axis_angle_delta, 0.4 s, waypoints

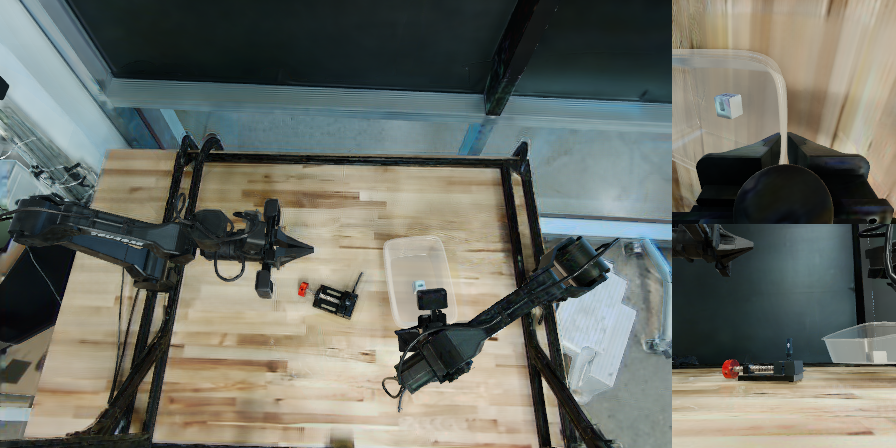R 281 104 84, 4 -42 -91, -12 90 -43, 6. Camera 471 300 1057, 2 -41 -91, -100 -3 -1

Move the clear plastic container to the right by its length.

position: 0.1 -10.2 -0.2; rotation: -0.65 -0.76 -0.02 0.6; gripper: 0.0
